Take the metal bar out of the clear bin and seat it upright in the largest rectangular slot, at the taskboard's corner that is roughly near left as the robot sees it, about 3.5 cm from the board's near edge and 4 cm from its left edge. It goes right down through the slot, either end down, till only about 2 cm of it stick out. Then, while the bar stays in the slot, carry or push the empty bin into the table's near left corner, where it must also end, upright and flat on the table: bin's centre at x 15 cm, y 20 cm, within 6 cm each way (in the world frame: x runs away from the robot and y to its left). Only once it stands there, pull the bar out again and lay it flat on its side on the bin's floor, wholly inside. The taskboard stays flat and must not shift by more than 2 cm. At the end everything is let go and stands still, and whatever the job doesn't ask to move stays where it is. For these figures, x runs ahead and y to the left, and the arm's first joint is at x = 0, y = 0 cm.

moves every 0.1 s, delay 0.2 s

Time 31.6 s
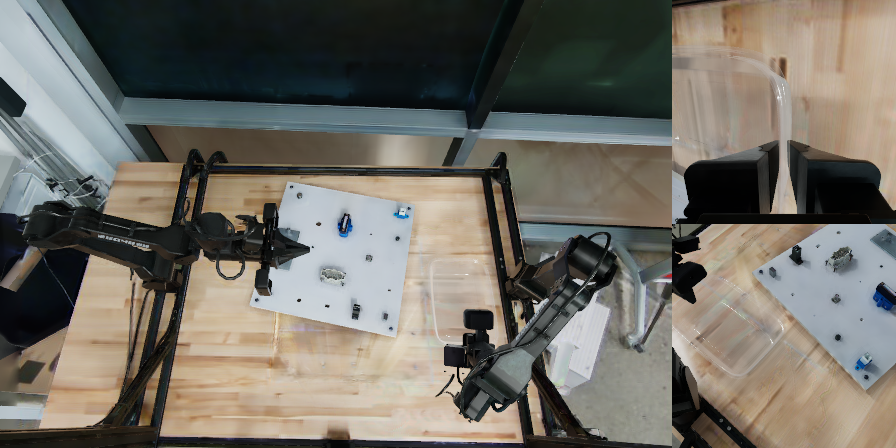C565 R577746286501591540499540409005

R503500464
R503501463
R502502464
R502502467
R502501479
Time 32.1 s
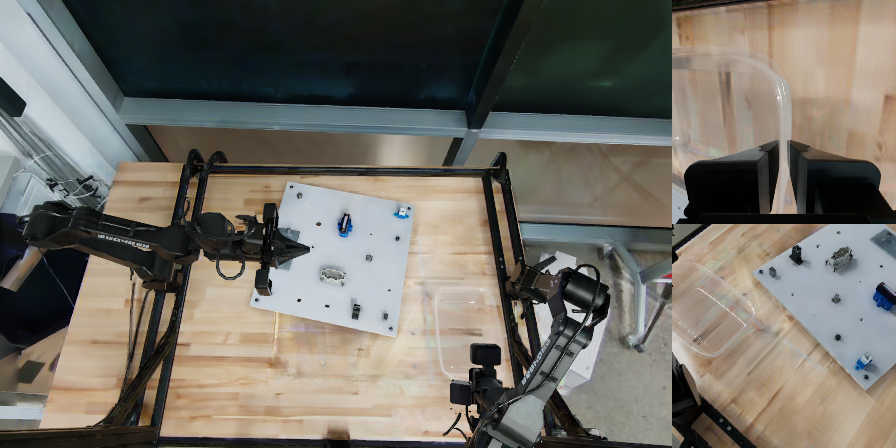C565 R578746269501592540499540408005

R501505484
R500508486
R501509487
R501507490
R501506492
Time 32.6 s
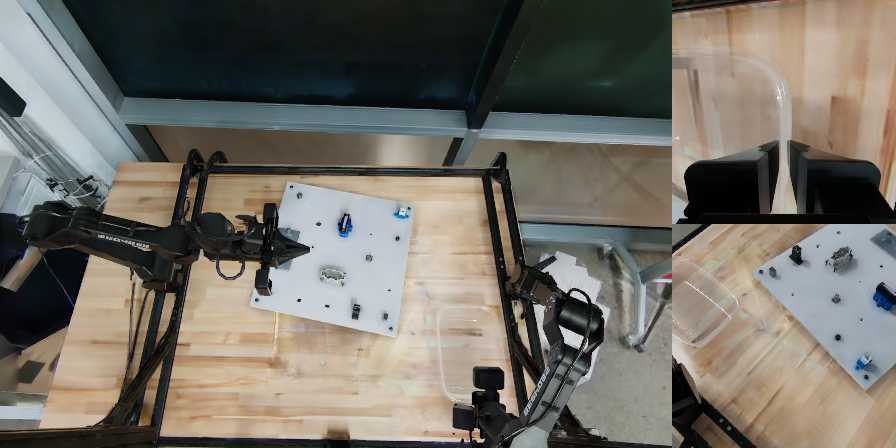C565 R579749257501591540499540409005

R500505493
R500504494
R500503494
R500503495
R500503494
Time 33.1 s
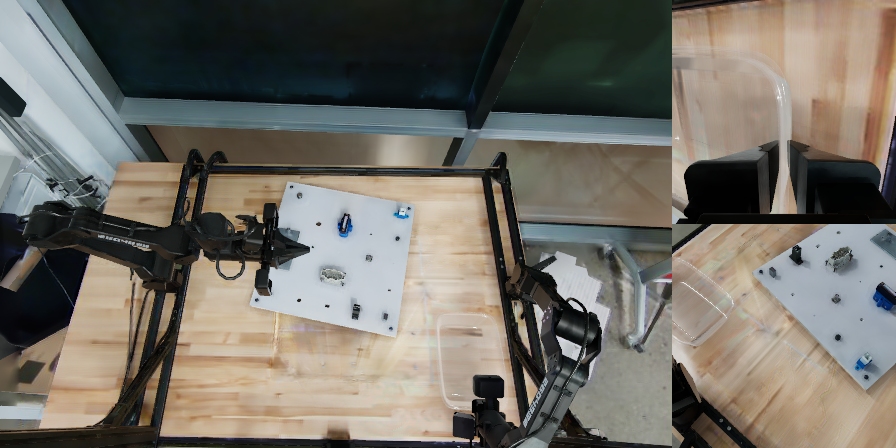C565 R579752254501591540499541409005

R500503495
R500502497
hold
hold
hold
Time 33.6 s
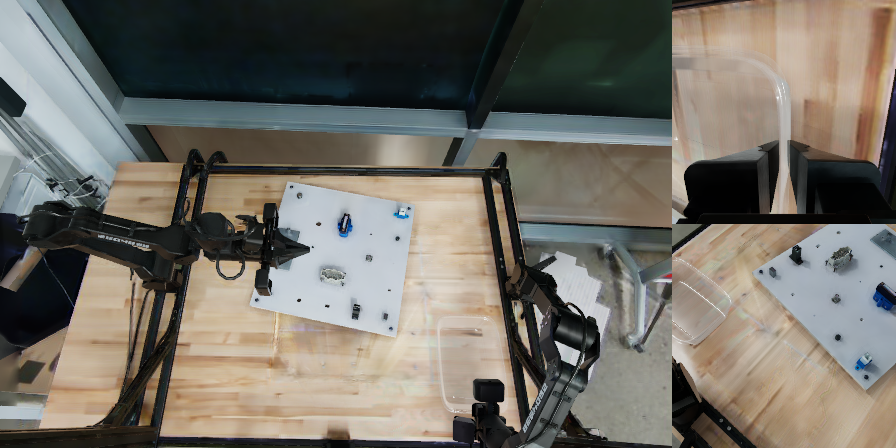C565 R579753252501591541499541409005

R500500500499500500540
R500499500499500500540
R500489498498500503531
R500479497498500506511
R494471500496501511500
R490468505495501514500
R482479516495500514500
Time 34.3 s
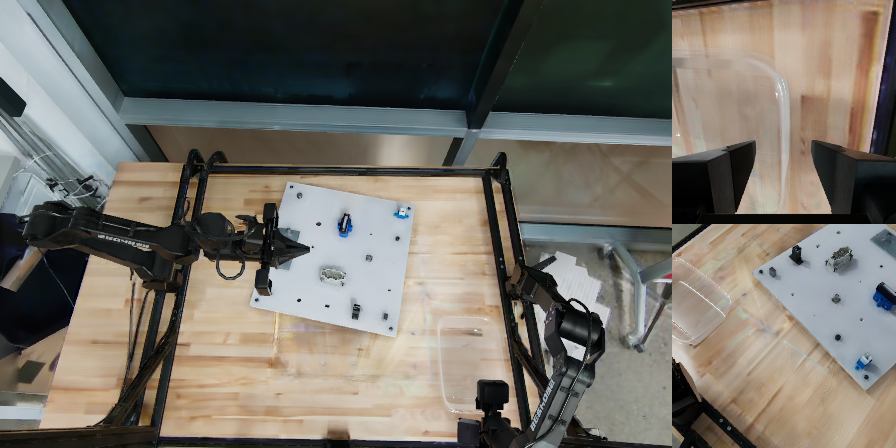C565 R579748251496592538496538407043

R477492525496500512500
R475499529496501511500
R484499518497500507500
R484499518497500507500
R480499523497500508500
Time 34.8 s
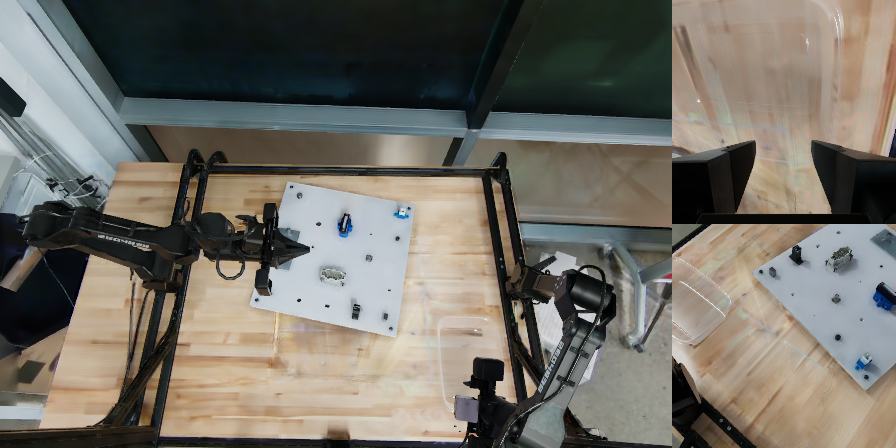C565 R570741260477592531488529405043

R474499529497501511500
R483499519498500507500
R484499519497500507500
R480498523496500509500
R475499529496501511500
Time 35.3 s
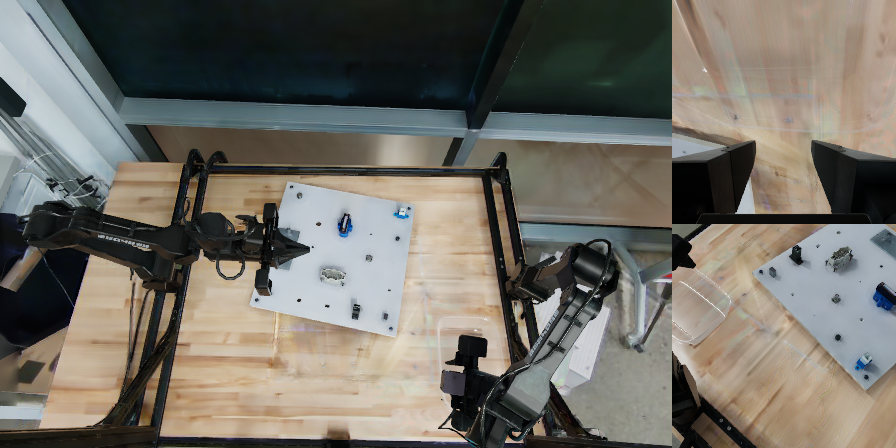C565 R561741270465590527485523404043

R484499518498500507500
R485499518498500507500
R480499523497500509500
R474499529496501511500
R484499519498500507500
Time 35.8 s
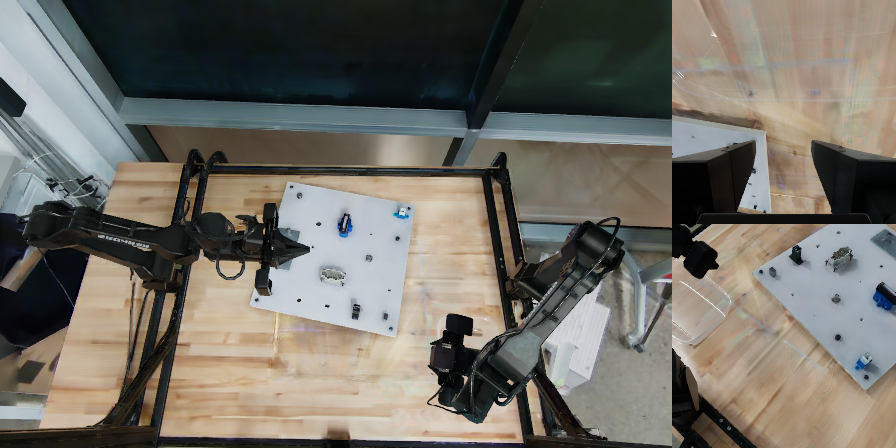C565 R554740280455586523483517403043

R485499519498500506500
R480498523497500509500
R475499529496500511500
R484499518497500507500
R484505517498501506500
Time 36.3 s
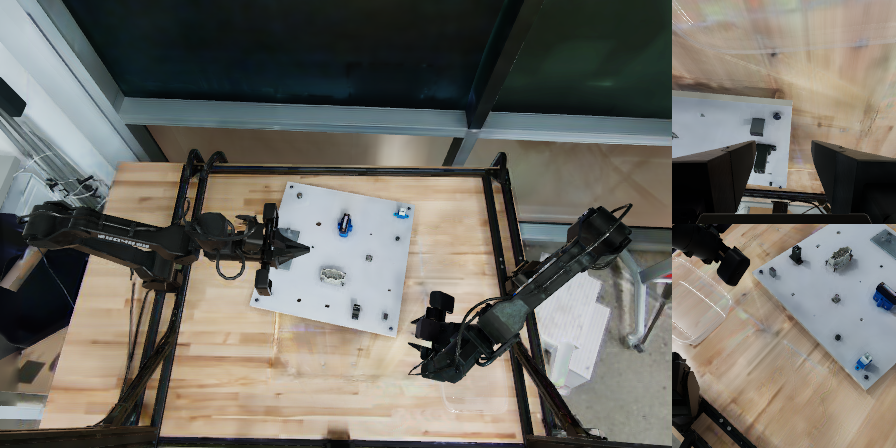C565 R543740292443580519480509402043

R480509519497500507500
R478511523497500508500
R486507514499500505500
R492511506
R494515502
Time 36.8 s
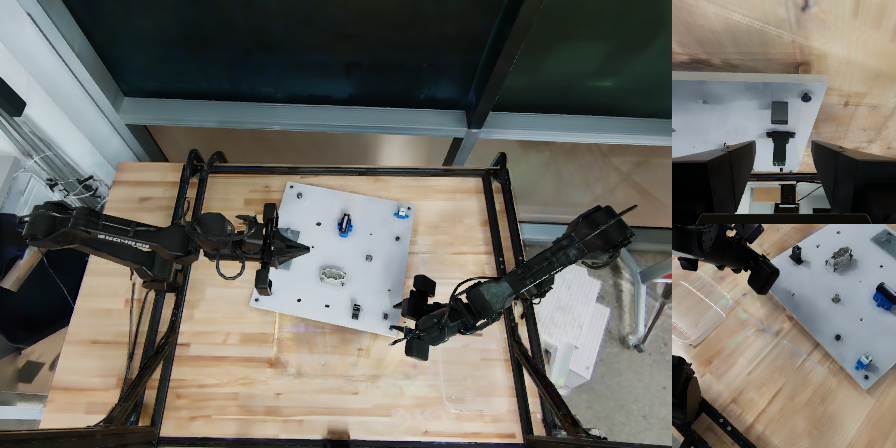C565 R533744303432572515480501402043

R495517502
R496513501
R497510502
R497508501
R497506501
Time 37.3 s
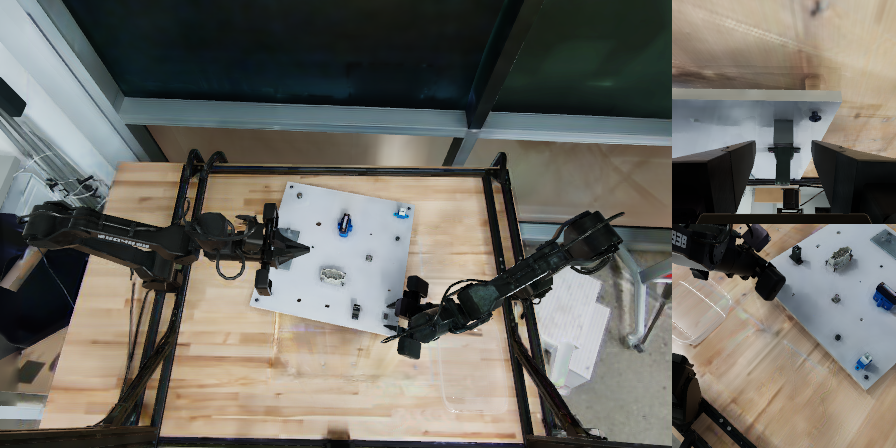C565 R530750304432571515479501402043

R498506501
R499505501
R499505500
R499505501
R499503501
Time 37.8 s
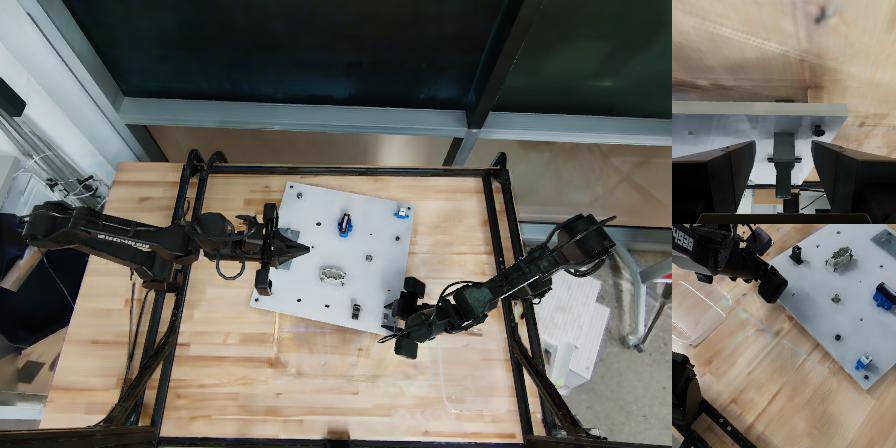C565 R529753304432571515479501402043

hold
hold
hold
R501501500500500500460
R501501500500499500460
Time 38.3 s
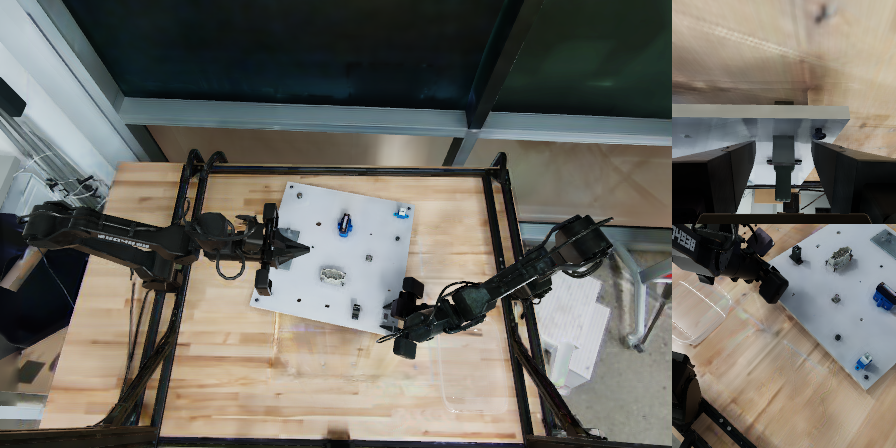C565 R528754304431571515479501402043

R501501501500500500469
R501501500500500500485
R500501501500500500485
R500500501500500500485
hold
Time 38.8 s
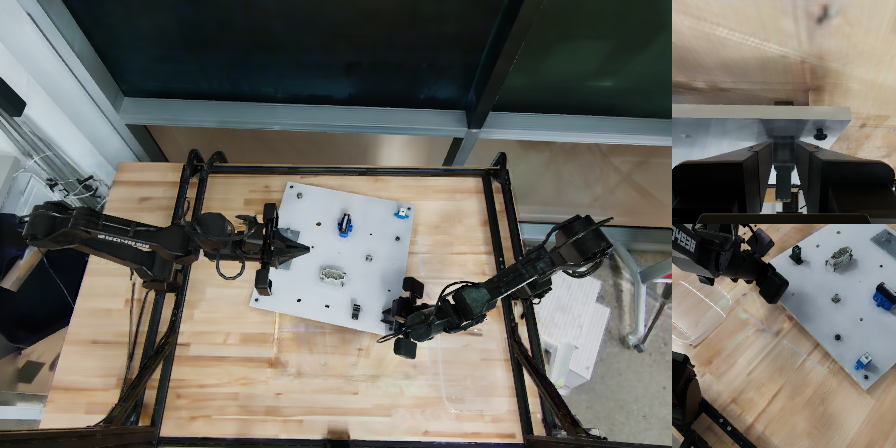C565 R528754304431571515479501402016

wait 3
R501491500
R501481500
R500464499
R500455499
R513462493498500493490
R524473486496500486490
R531484483495500481490
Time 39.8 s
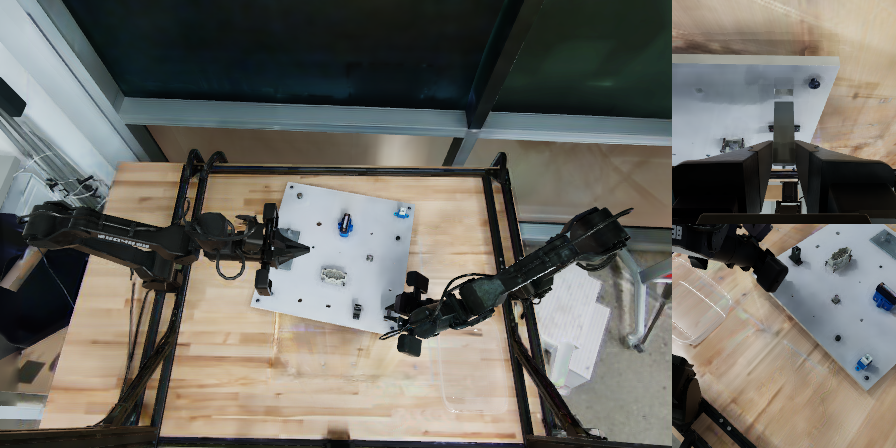C565 R529743304432572515480501402016

R530490482496500482490
R531494482496499482490
R532496481496499482490
R532499481496500482490
R532502480496500482490
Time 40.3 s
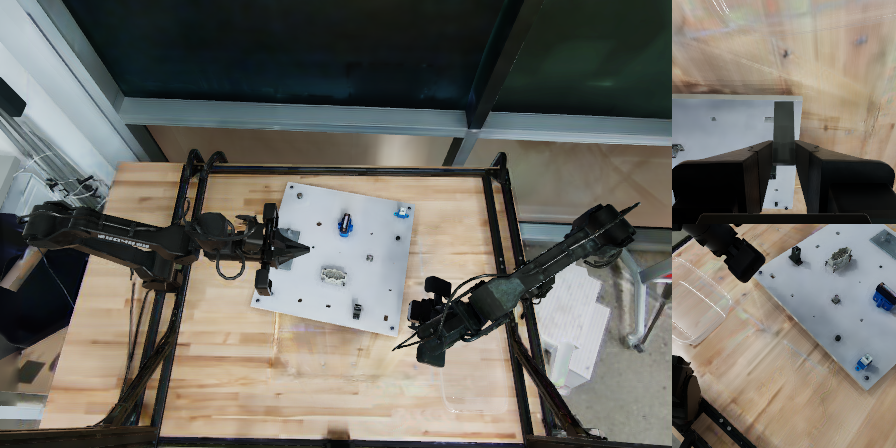C565 R545736296459591510480501402016

R519501488497500489490
R520504488497499490490
R525507485496499487490
R522505486497499489490
R521507486497500489490
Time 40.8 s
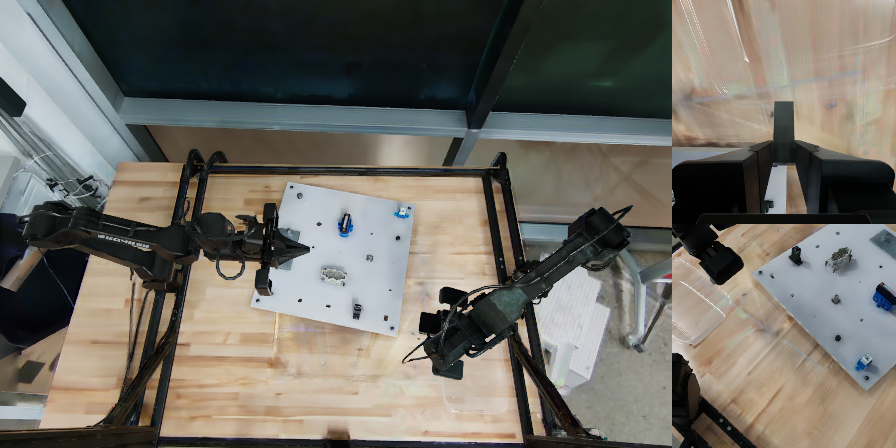C565 R558737289483598505481501402016

R524510484497500488490
R523510485497500489490
R521514486497500489490
R521519486497500489490
R523520486497500489490
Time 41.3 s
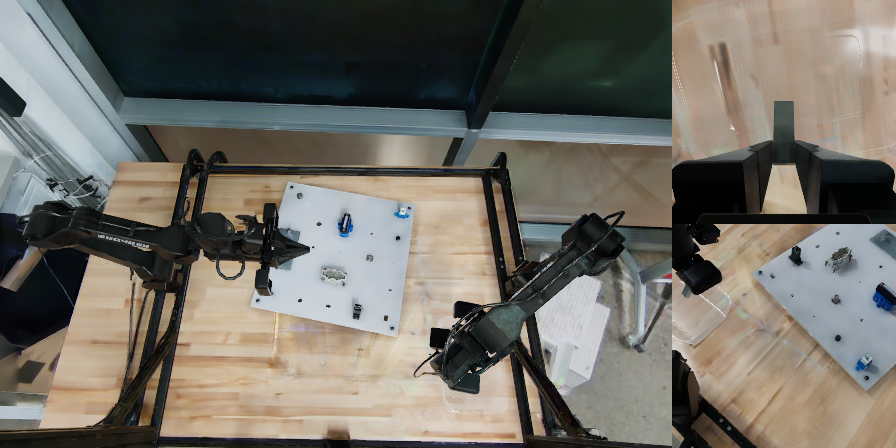C565 R570742282505600500481501402016

R513522491498500494490
R504523496
R500521498
R499516498500500500490
R499512498
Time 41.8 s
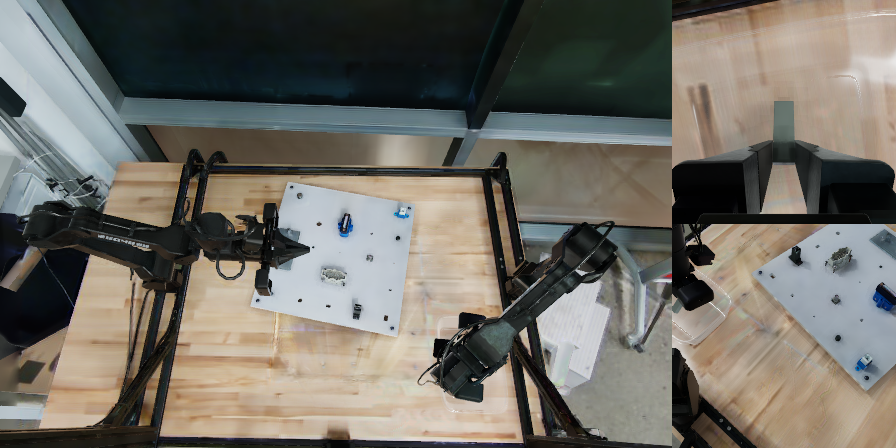C565 R578752278517598497480501402016

R497509499
R496507499
R496506500
R497507500
R496506499
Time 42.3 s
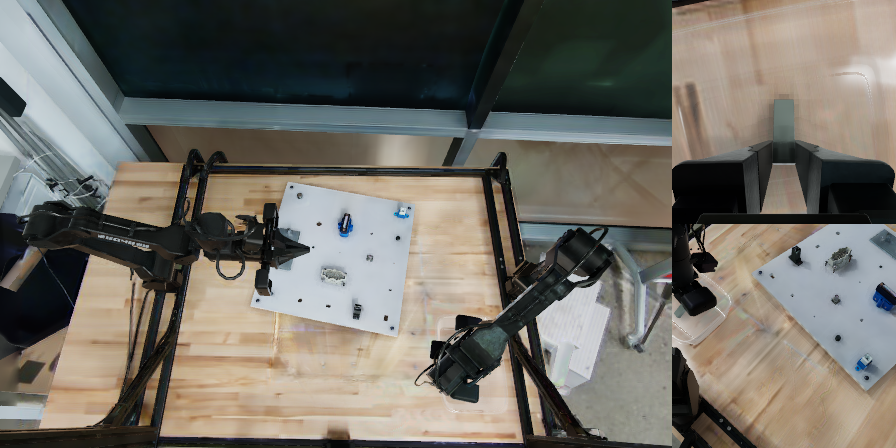C565 R577758277518598497480501402016

R497506500
R497506500
R498505500
R498502499
hold
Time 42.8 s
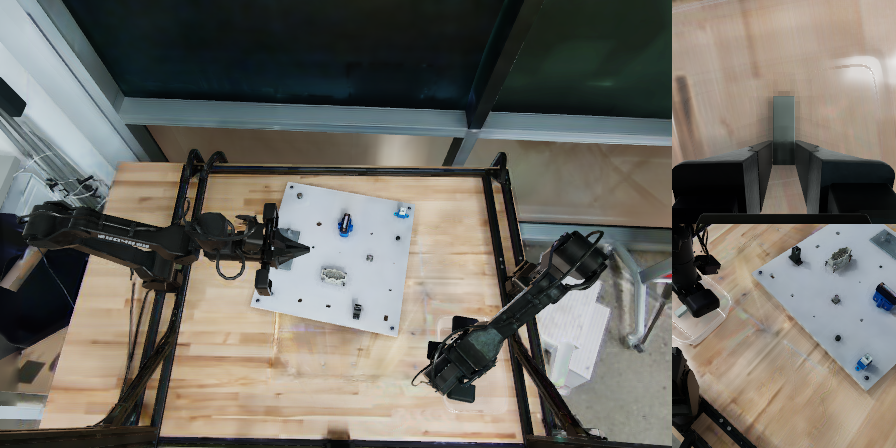C565 R576761277518598497480501402016

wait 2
R499500500500500500521
R499500500500500500521
R499489500500499501518
R500500500500500500500
R500500500
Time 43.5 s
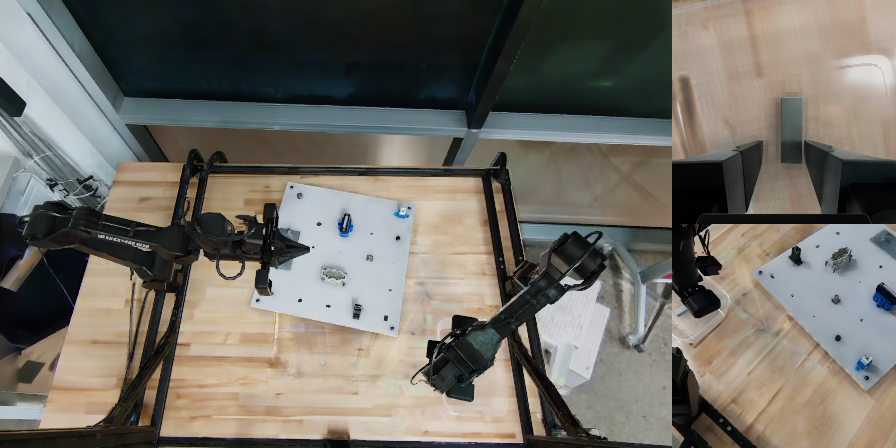C565 R576761278519598498479502402033

hold
R497495498
R496494498499499503500
R497496499
R498498498
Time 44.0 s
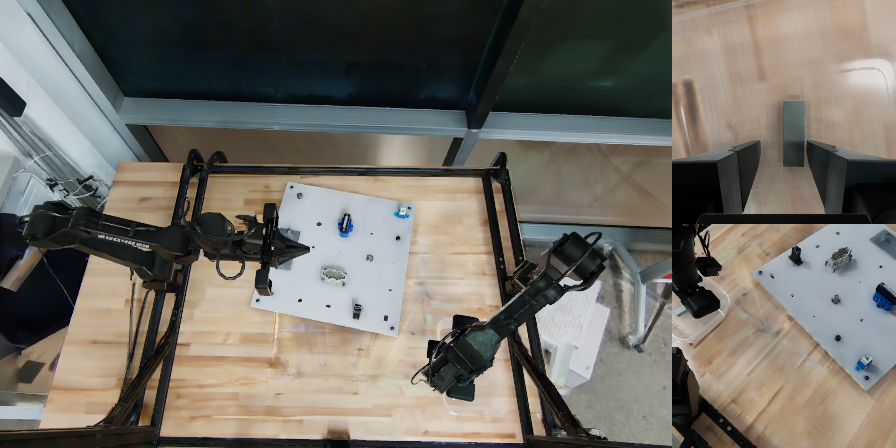C565 R577761278520598498479502402035

R498499498
R498499498
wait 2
R500488500
R501478501500500501500
R501464501500500506500
R501457501500500510500
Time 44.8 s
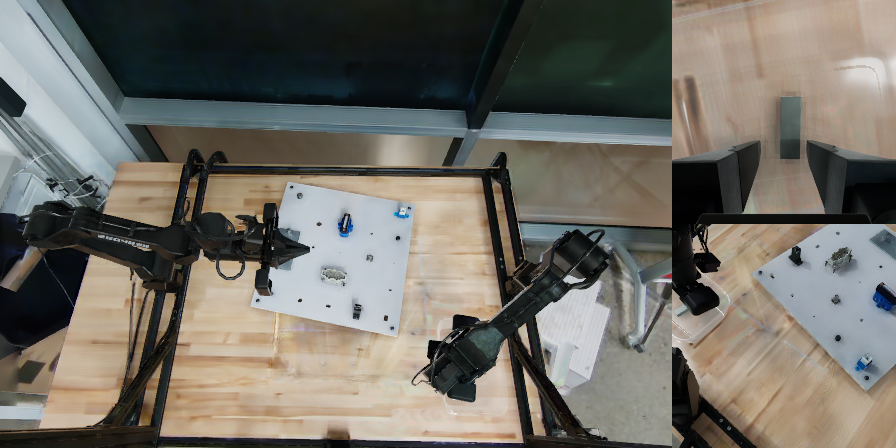C565 R576757278519598498480502402035

R500451501500500513500
R500450502501500514500
R500470501501501509500
R500490501500501503500
hold
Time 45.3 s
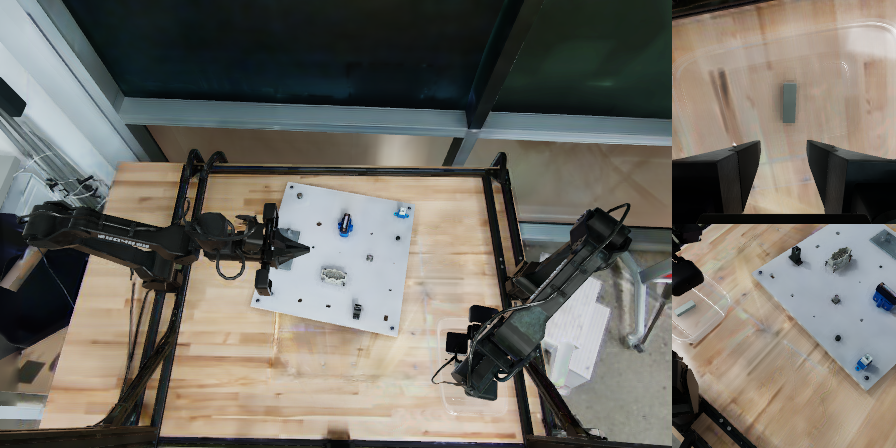C565 R576736279501600499480500402035

hold
hold
hold
hold
hold
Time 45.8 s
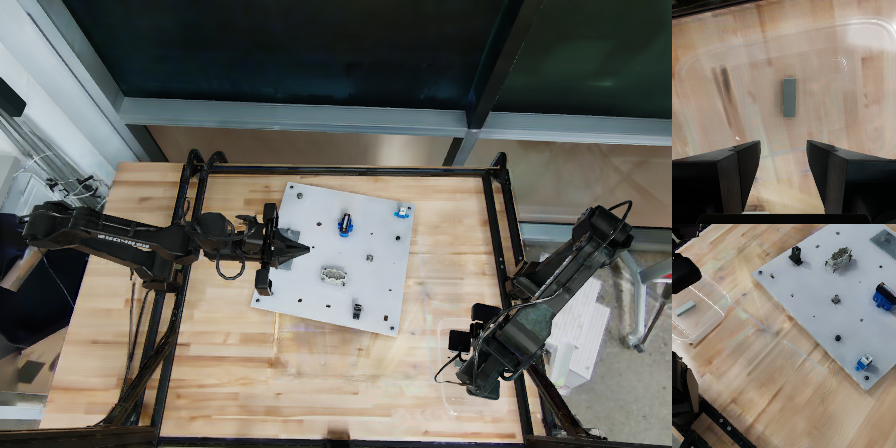C565 R576735279499600499479499402035

hold
hold
hold
hold
hold
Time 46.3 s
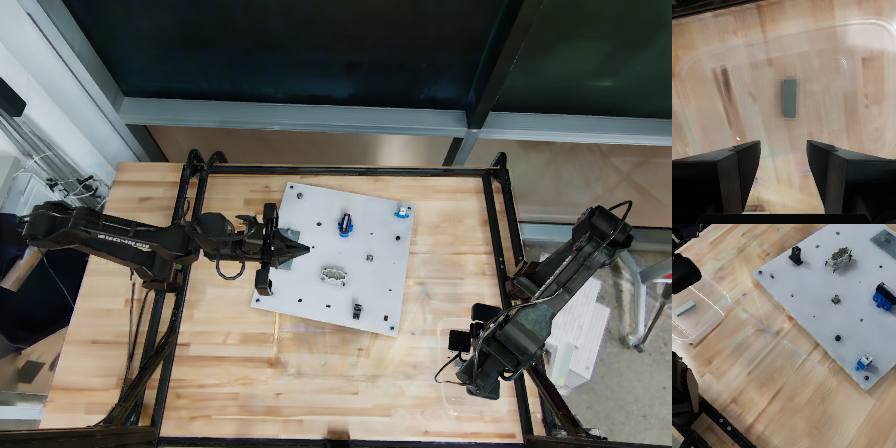C565 R576735279499600499479499402035

hold
hold
hold
hold
hold
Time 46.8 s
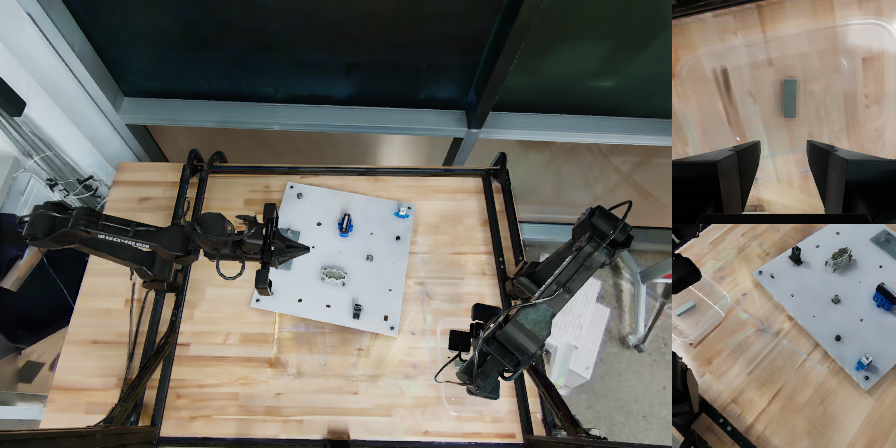C565 R576735279499600499479499402035

done
